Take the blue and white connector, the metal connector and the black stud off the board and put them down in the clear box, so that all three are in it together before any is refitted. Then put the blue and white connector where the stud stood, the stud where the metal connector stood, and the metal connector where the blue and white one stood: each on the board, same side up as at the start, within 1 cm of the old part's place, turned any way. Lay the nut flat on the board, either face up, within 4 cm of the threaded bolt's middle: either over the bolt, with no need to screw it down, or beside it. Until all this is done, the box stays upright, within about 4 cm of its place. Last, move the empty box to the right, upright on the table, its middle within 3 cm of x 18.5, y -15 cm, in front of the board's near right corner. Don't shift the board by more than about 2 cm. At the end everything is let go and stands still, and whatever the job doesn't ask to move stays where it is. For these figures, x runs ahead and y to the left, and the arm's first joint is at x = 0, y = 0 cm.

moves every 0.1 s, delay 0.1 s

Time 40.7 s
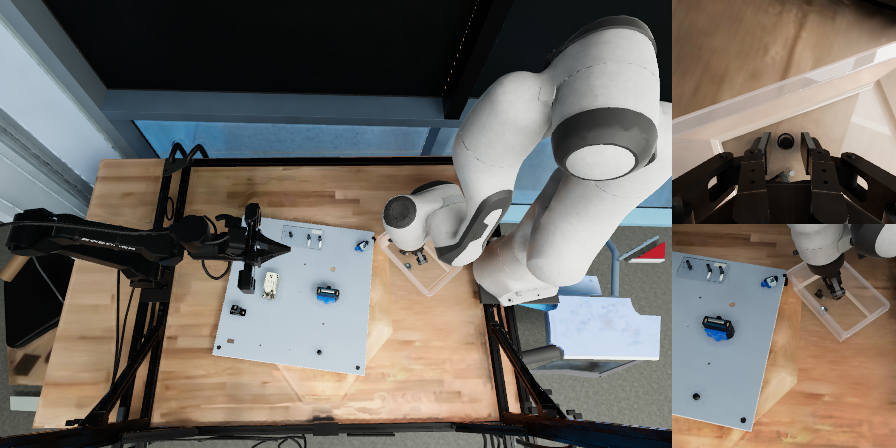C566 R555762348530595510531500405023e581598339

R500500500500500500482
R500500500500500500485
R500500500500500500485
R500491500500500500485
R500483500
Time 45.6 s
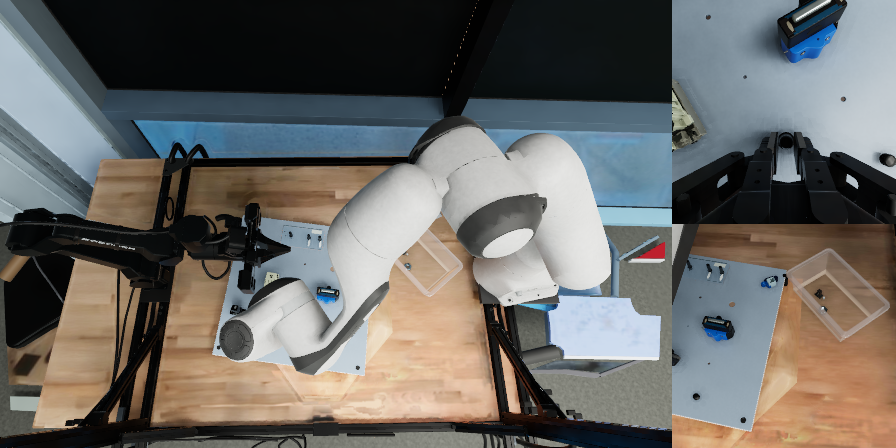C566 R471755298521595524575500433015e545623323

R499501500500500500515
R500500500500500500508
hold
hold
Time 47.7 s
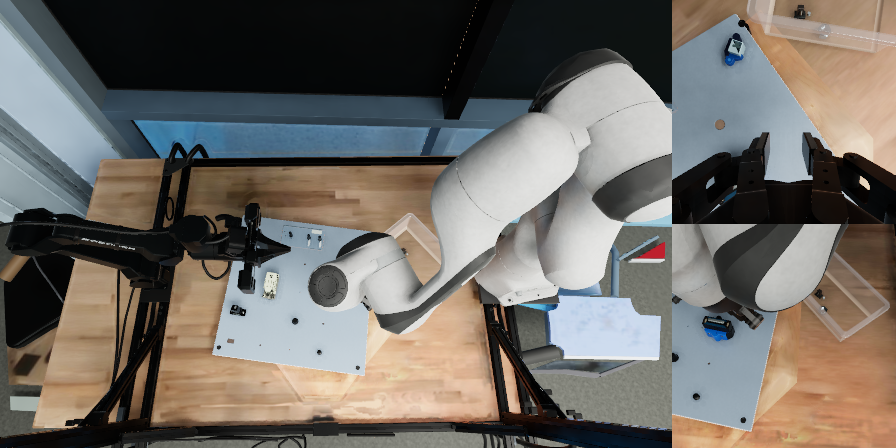C566 R512740316520596522574500433031e581597325

R530502516
R529502519499500501500
R529503520
R527503521
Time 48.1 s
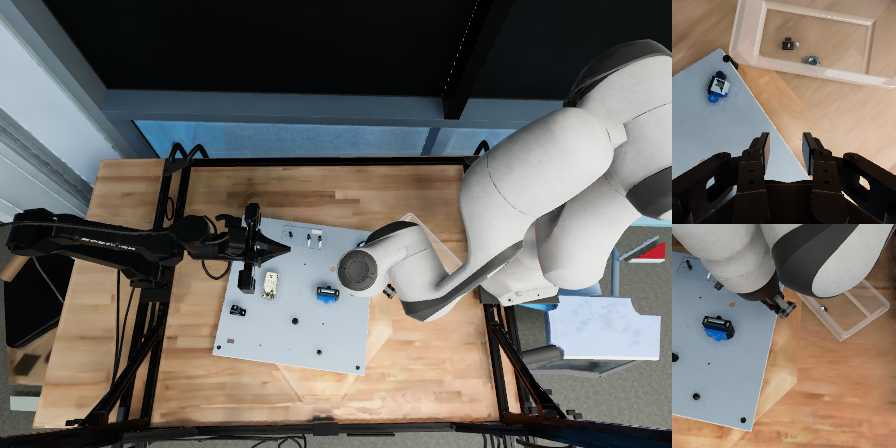C566 R522741321520596521574500433031e589595325

R526503521
R524503523499500501500
R524503525
R522504527
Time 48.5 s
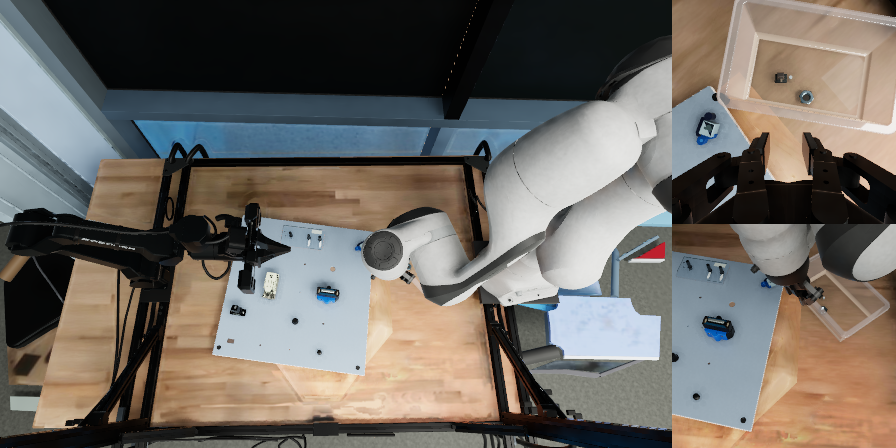C566 R534743331519596521574500433031e598593325

R519504526499500501500
R511503516
R509504515
R509504514
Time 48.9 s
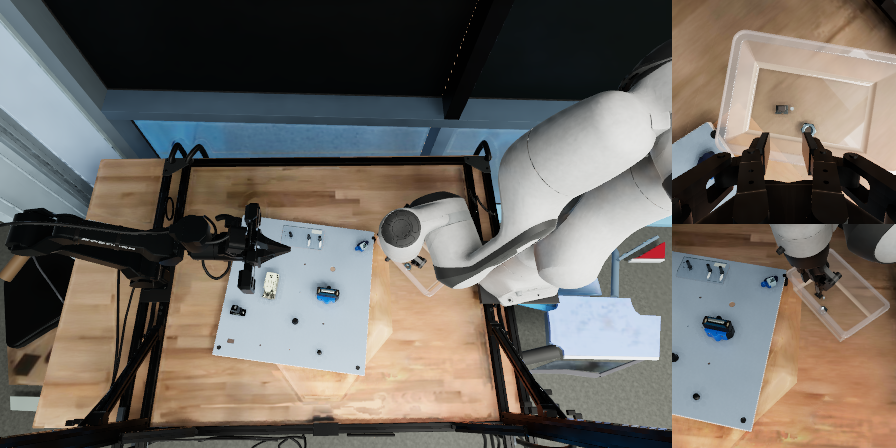C566 R541744339518596519574500433031e603593325

R510506517
R507504512
R503506507
R502508504
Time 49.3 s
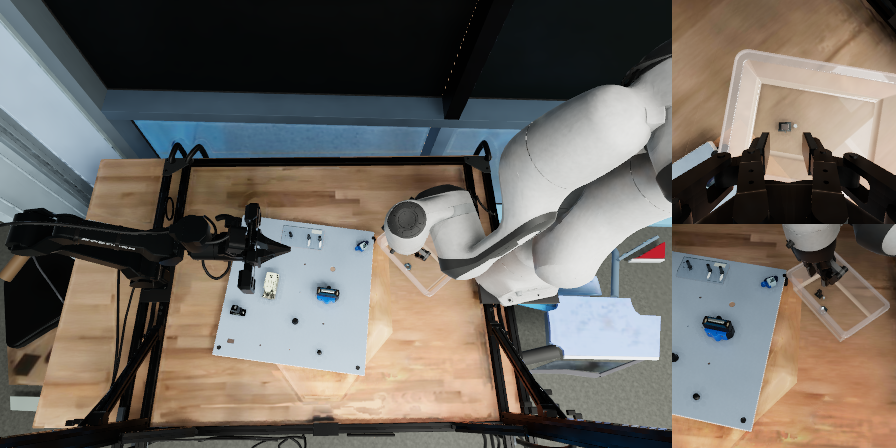C566 R544746344518596520574500433031e602593326

R502510503
R502508502
R501507503
R501507503
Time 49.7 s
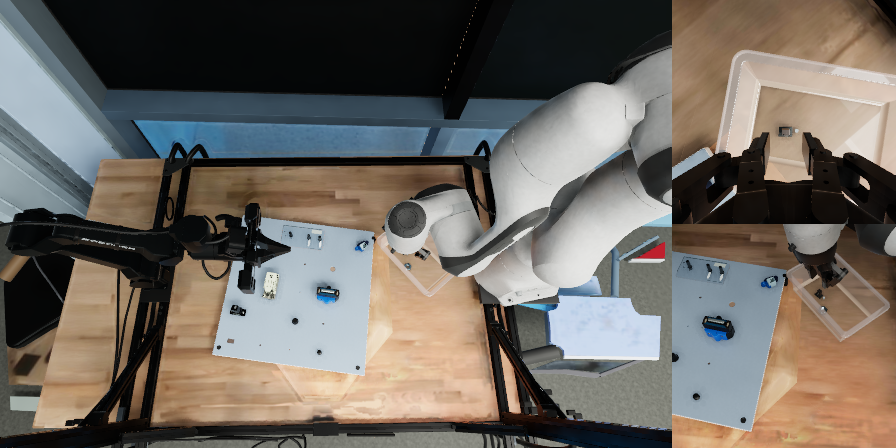C566 R545749345518596519574500433031e598593328

R501507503
R500504501
hold
hold
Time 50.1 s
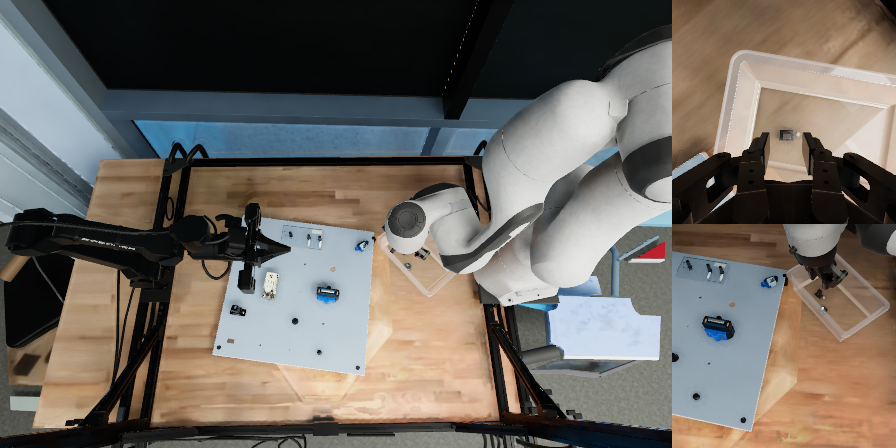C566 R545751346518596519574500433031e595593330

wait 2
R501509500
R501515500
R500518500
R498513501
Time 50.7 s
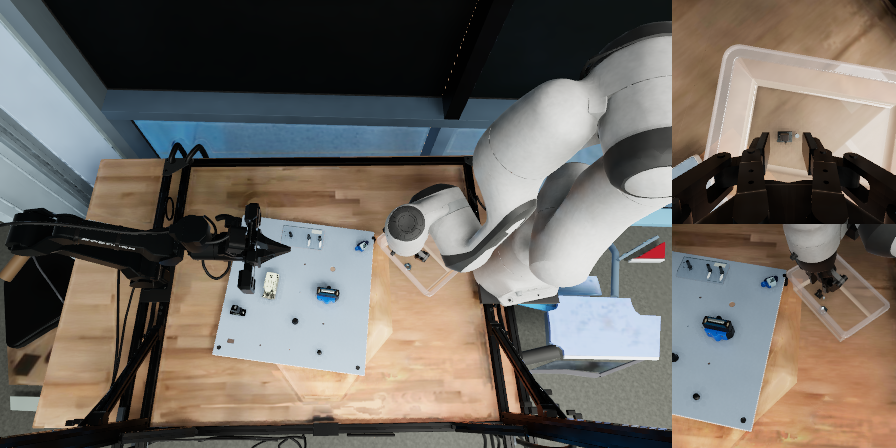C566 R546754346518596520574500433031e591594331

R498507501
R499507500
R500507501
R500508501
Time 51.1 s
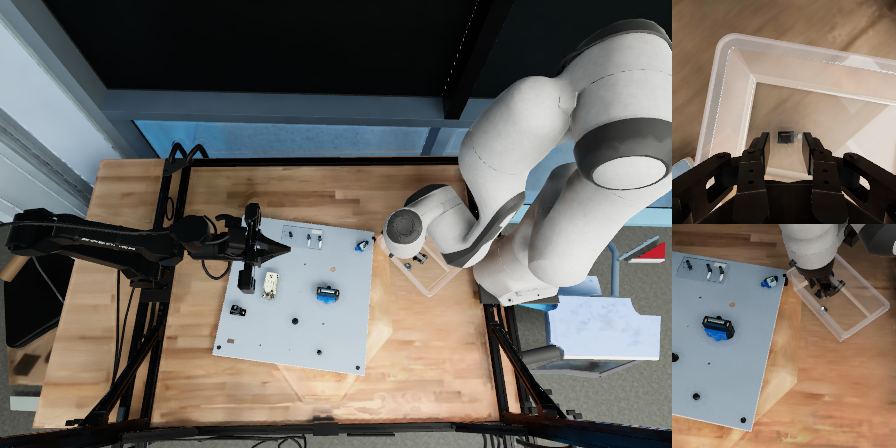C566 R546758346518596520574500433031e585596335

R500507501
R499507500
R499504500499499500470
R499502500499499500470
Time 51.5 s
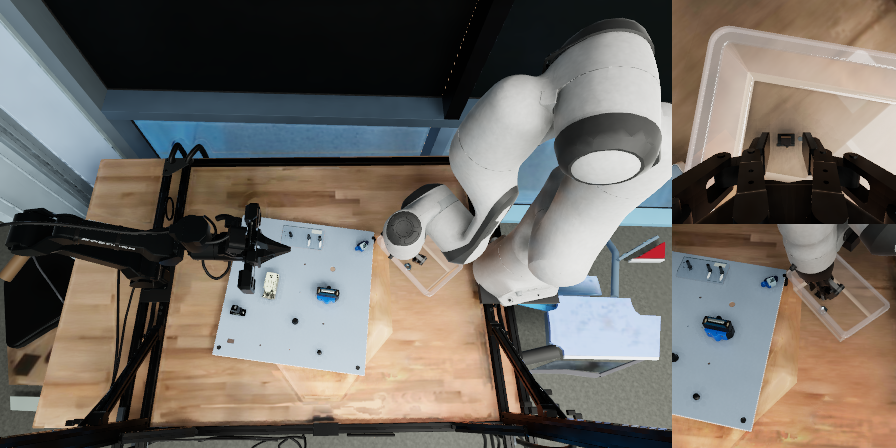C566 R546761346518596520574500433031e580598338

R500500501500500500473
R500500501500500500482
R500500501500500500490
R500500501500500500490
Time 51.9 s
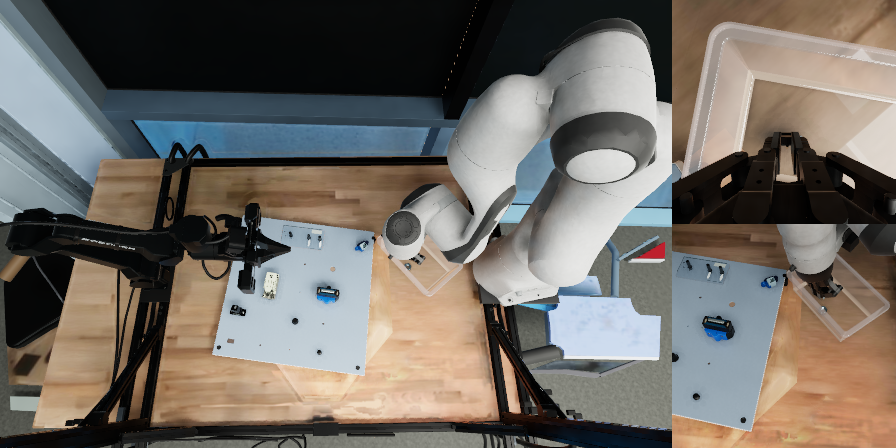C566 R545762346518597519574499433011e581598338

R500491501500500500490
R500483500
R499465497
R499456493
R494455483
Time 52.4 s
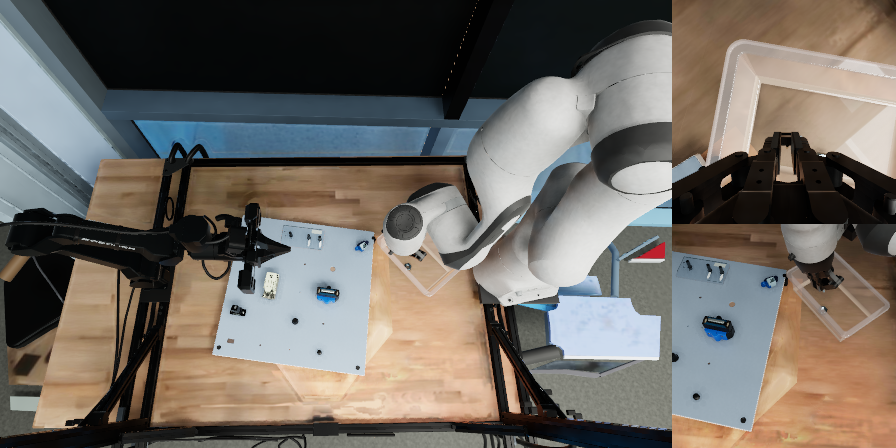C566 R545755346517597519574500433011e588595333

R491461475
R487475471
R486483473
R486492472
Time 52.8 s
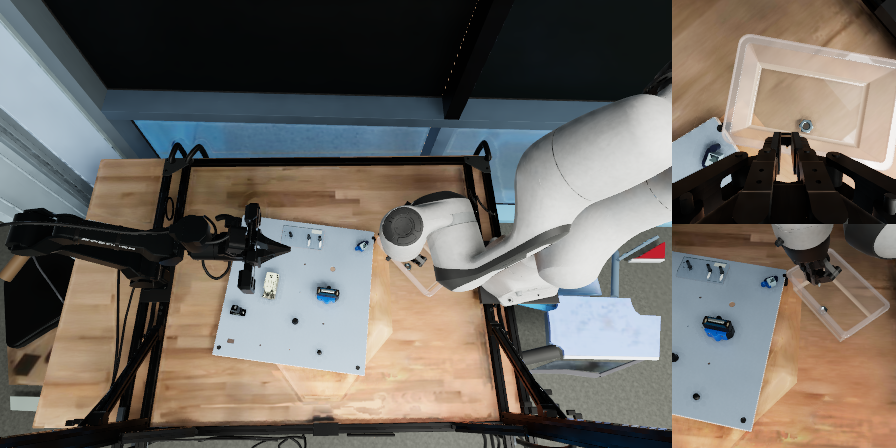C566 R540738337517597519575500434011e609593323

R485495470
R484498469
R484500470
R485503470
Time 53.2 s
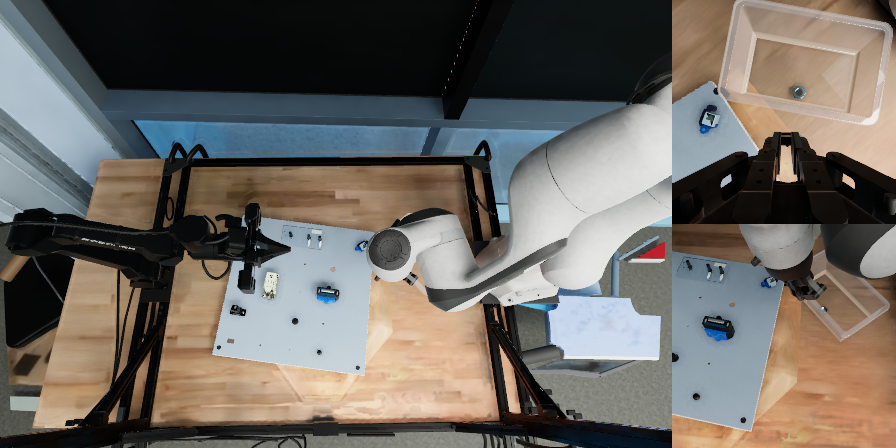C566 R533736325517597519575500434011e605593322

R484504469
R484506469
R484507471
R484508471
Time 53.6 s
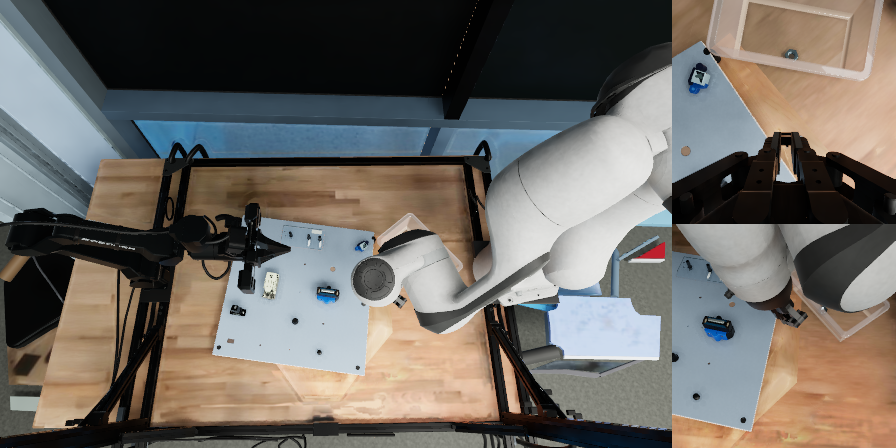C566 R525738313517597519575499433011e595594322

R484507471
R484507471
R484507471
R484508471
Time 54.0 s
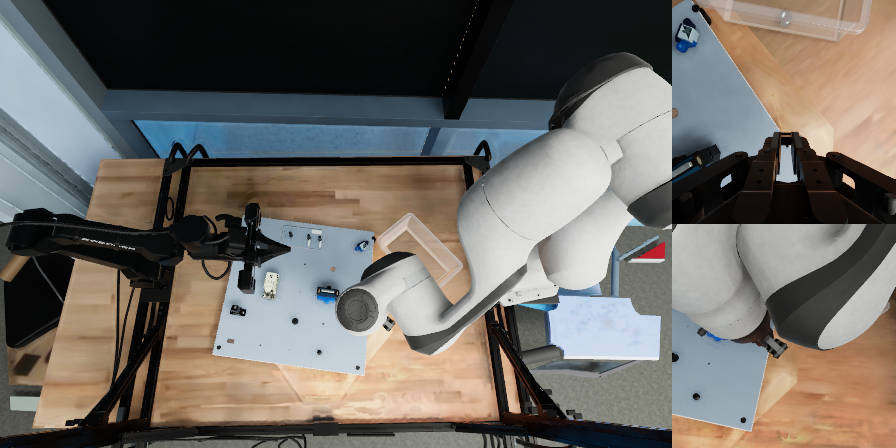C566 R518741301518597519575499433011e584596322

R484508470
R484508471
R484507471
R484507472
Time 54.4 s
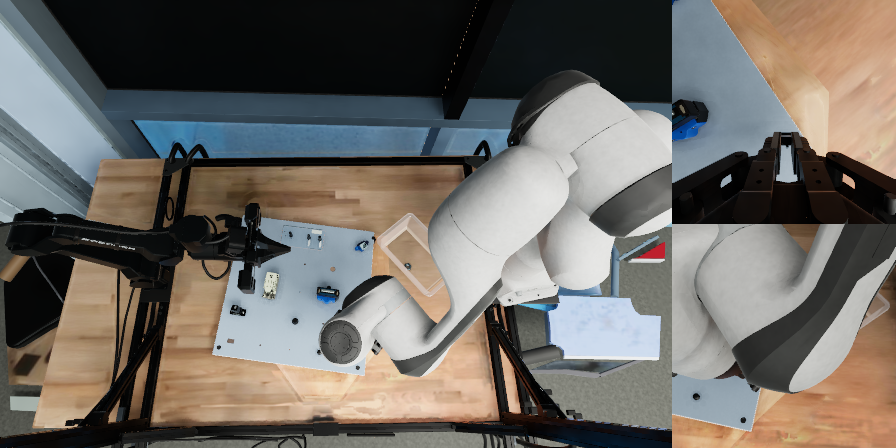C566 R511745289518597519575499433011e573601320

R486507475
R491505483
R493507488
R494508490
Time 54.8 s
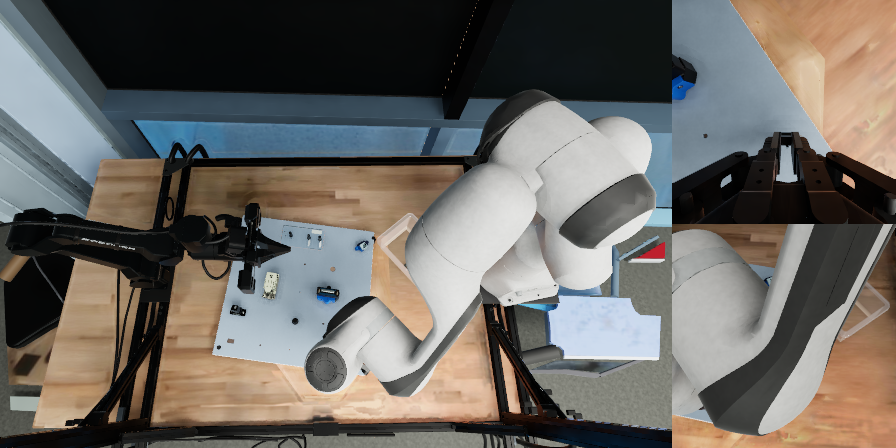C566 R506747281518597519575499433011e566605319

R494509489
R495508491
R496505493
R498503496
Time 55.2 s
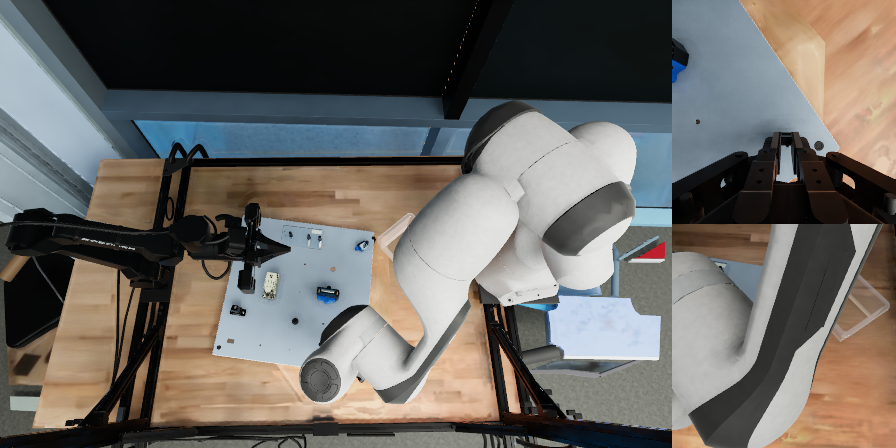C566 R504751277518597519575499433011e561608317

R499504498
R499505500
R499508499
R500508498
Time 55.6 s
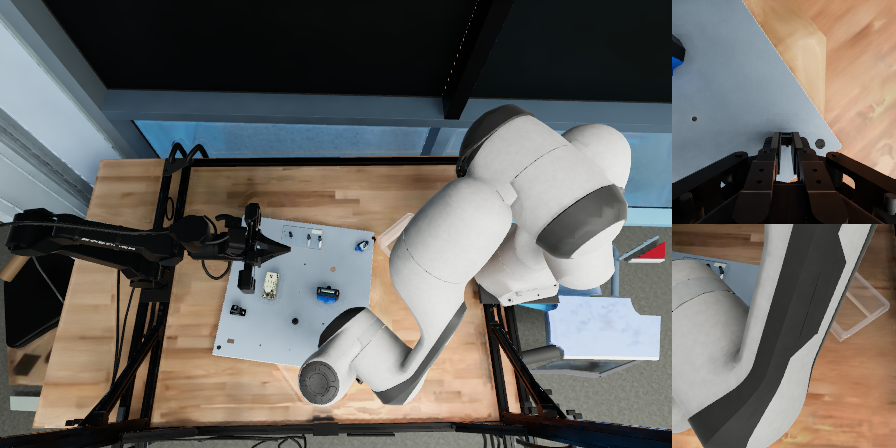C566 R504753277518596519575499433011e560609317

R500504499
hold
R500500499500500500516
R500500499500500500516
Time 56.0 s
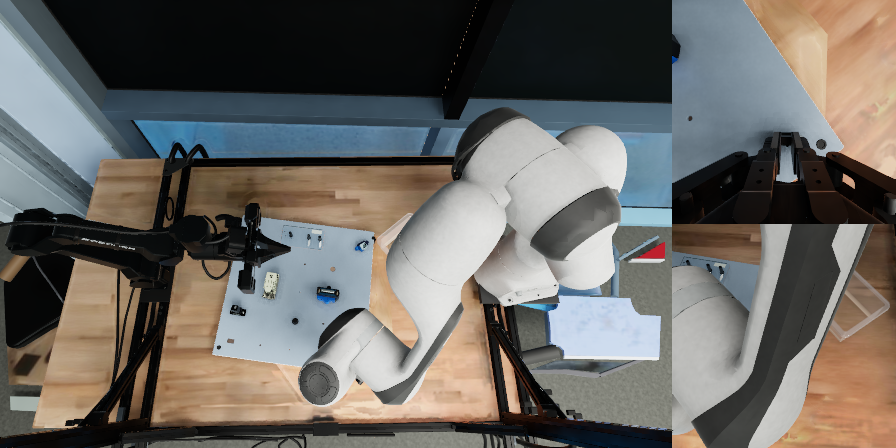C566 R504754276518596519575499433011e559610317

R500500499500500500516
R500500499500500500507
R500501500
hold
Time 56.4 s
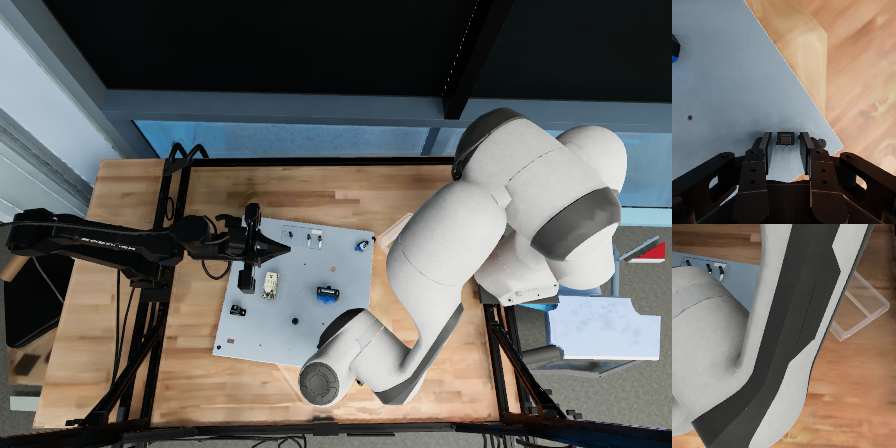C566 R504754276518596519575499433027e559610317

R499489500
R499478499
R509471511499501500500
R519475524497502499500
